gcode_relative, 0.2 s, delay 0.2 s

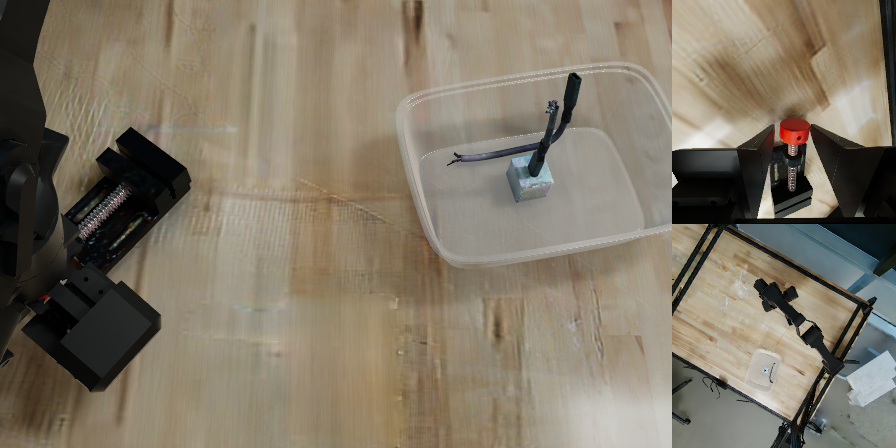R 391 -175 29, -20 -26 -94, -57 -75 33, 42. Camera 615 33 552, -46 1 -89, 0 100 2

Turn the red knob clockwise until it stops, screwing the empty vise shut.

G91 G1 X-1.3 Y-1.8 Z1.0 A6.7 B-4.7 C-0.3 S42.3
